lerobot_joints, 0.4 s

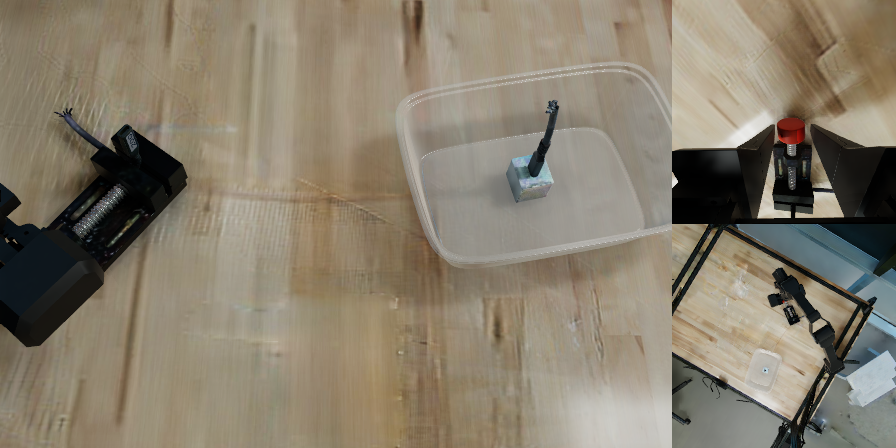R joints -28 128 101 -62 -6 11, 389 -183 33, 6 8 -99, -63 -77 -10, 42. Camera 615 33 552, -46 1 -89, 0 100 2
{"j1.pos": -27.7, "j2.pos": 127.7, "j3.pos": 100.7, "j4.pos": -62.2, "j5.pos": -6.1, "j6.pos": 11.4, "grip.pos": 48}

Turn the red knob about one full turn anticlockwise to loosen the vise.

{"j1.pos": -20.1, "j2.pos": 133.0, "j3.pos": 108.9, "j4.pos": -70.1, "j5.pos": 11.6, "j6.pos": 19.3, "grip.pos": 48}
